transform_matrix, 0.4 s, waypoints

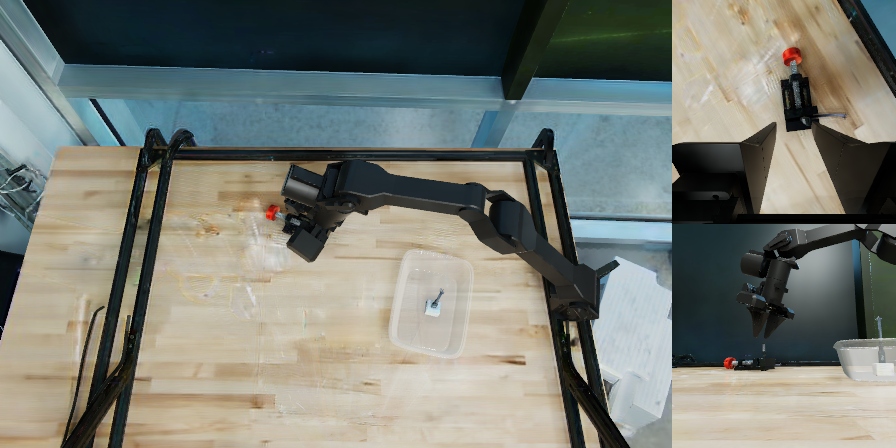R 521 -141 101, 29 -18 -94, -51 -86 1, 41. Camera 474 304 1036, 1 -43 -90, -100 -1 0
matrix: 0.809 -0.512 0.288 0.521 -0.479 -0.859 -0.182 -0.141 0.341 0.010 -0.940 0.101; gripper: 0.041

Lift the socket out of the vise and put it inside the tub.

matrix: 0.866 -0.393 0.308 0.517 -0.366 -0.920 -0.143 -0.157 0.340 0.011 -0.940 0.089; gripper: 0.028
